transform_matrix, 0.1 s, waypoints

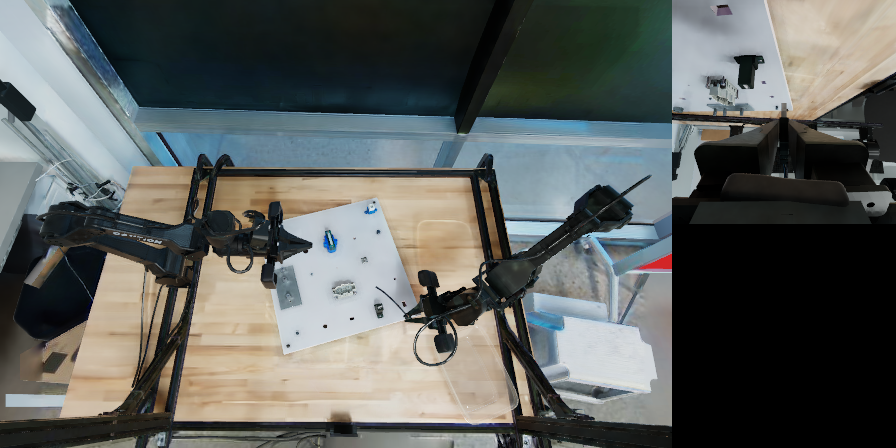R 302 122 133, 77 10 -64, -14 99 -2, 7. Camera 482 301 1028, 0 -44 -90, -100 1 0
matrix: -0.628 -0.139 0.766 0.302 -0.101 0.990 0.096 0.122 -0.772 -0.017 -0.636 0.133; gripper: 0.007

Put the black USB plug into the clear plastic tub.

matrix: -0.848 0.076 0.524 0.206 0.052 0.997 -0.061 0.180 -0.527 -0.025 -0.850 0.139; gripper: 0.000
